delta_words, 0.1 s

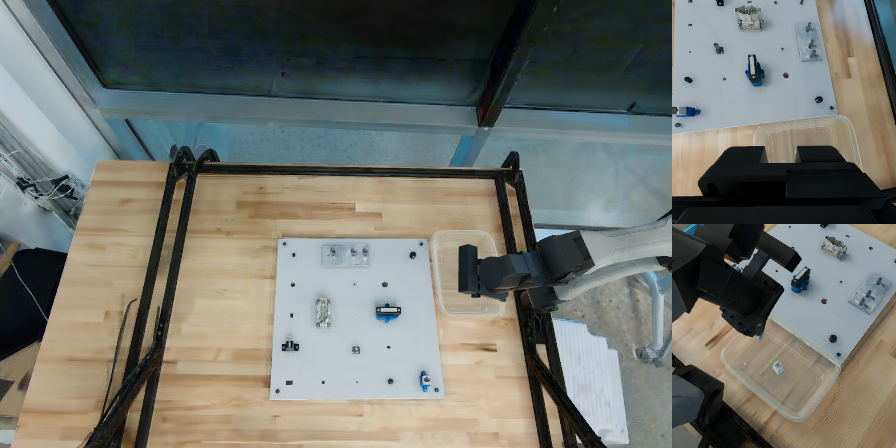R 334 926 291, -45 88 14, 10 -10 99, 7. Camera 1039, 2 90 44, 100 -2 0

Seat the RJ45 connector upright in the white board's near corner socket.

R left 29 up 24 near 31 tipaway 4 cw 2 tipleft 4 close 7
